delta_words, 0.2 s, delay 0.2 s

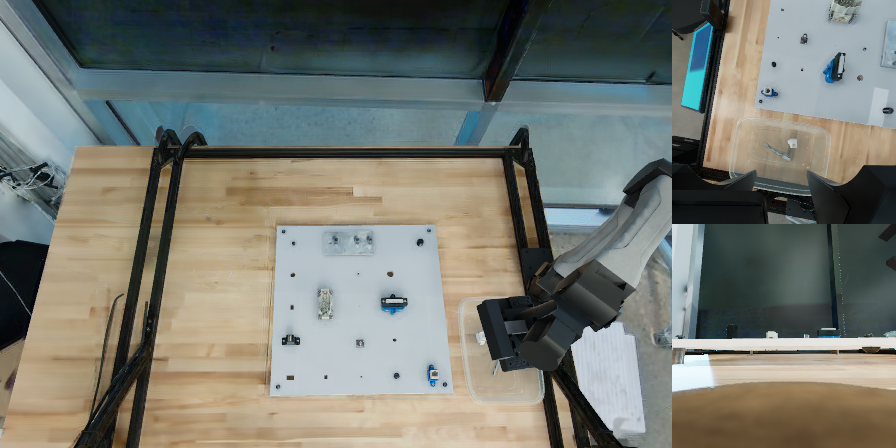R 347 896 151, -35 94 -6, -16 1 99, 74. Camera 1040, 1 92 40, 100 -1 0

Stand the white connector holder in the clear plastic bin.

R right 8 away 7 tipaway 2 cw 1 tipright 1
